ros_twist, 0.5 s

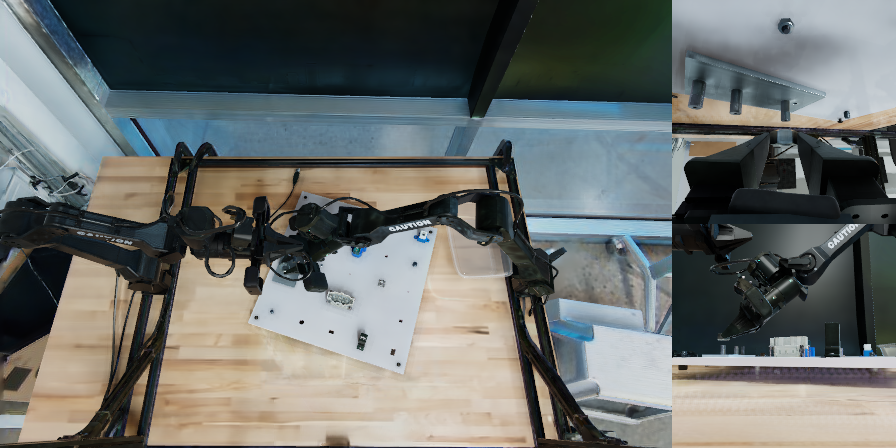R 585 -37 75, 74 20 -64, -25 97 2, 27. Camera 465 299 1009, 0 -43 -90, -100 1 -1

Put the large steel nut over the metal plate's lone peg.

twist: {linear: {x: 0.002, y: 0.001, z: -0.014}, angular: {x: 0.00, y: 0.00, z: 0.00}}
gripper: {position: 0.000}
